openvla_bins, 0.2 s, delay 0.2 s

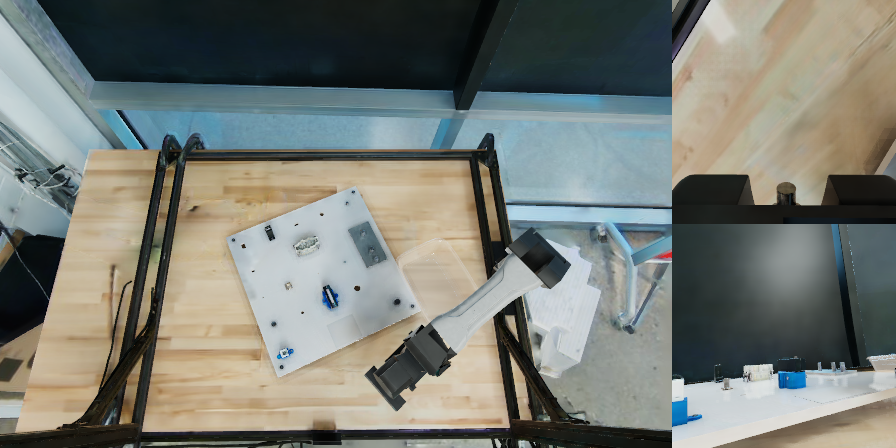R 192 293 956, -1 43 90, -67 -68 32, 14. Camera 1059, 1 -40 -92

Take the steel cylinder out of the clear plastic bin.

128 132 137 129 129 129 0
